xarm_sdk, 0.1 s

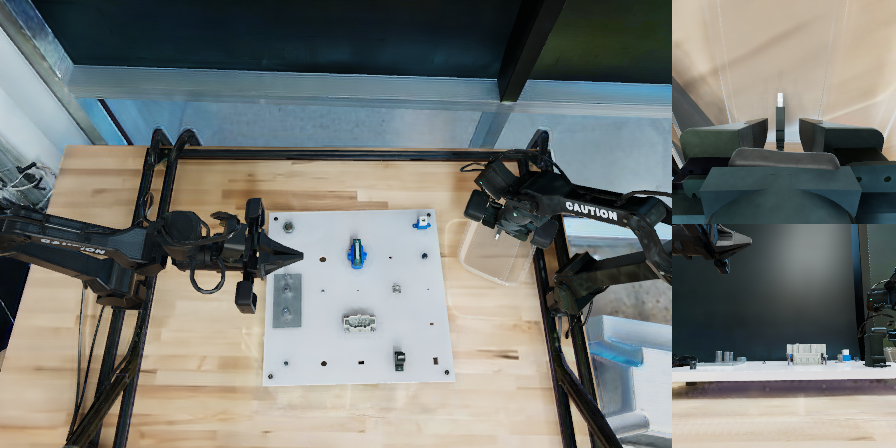R 107 -172 33, -6 -21 -98, 90 -42 3, 27. Camera 473 291 1042, 0 -42 -91, -100 0 0
arm.set_servo_cartesian([106.6, -171.6, 33.2, 178.1, 12.2, 64.5])
arm.set_gripper_position(291)

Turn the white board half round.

arm.set_servo_cartesian([115.0, -156.0, 82.4, 178.7, 11.6, 64.0])
arm.set_gripper_position(303)
